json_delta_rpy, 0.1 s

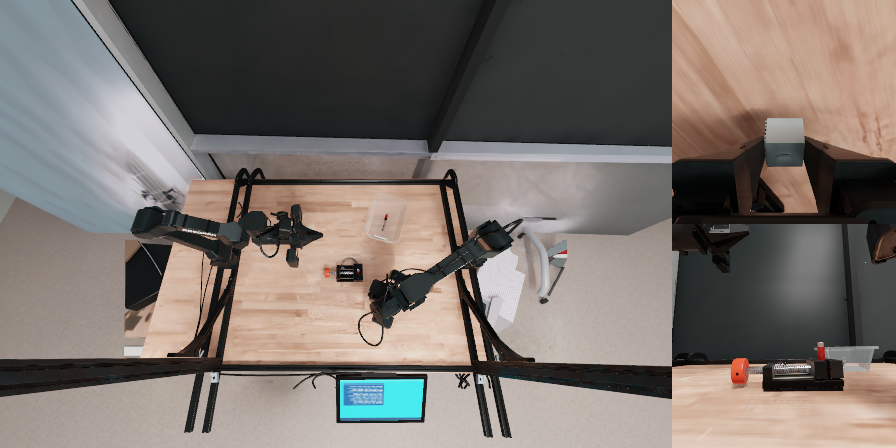R 328 156 52, 23 -10 -97, 41 91 0, 28. Camera 484 338 1043, 1 -43 -90, -100 -1 -1

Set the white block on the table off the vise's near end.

{"arm": {"position": {"x": -0.8, "y": -11.4, "z": 0.0}, "rotation": {"roll": -0.2, "pitch": -0.1, "yaw": 3.2}, "grip": 0.00}}
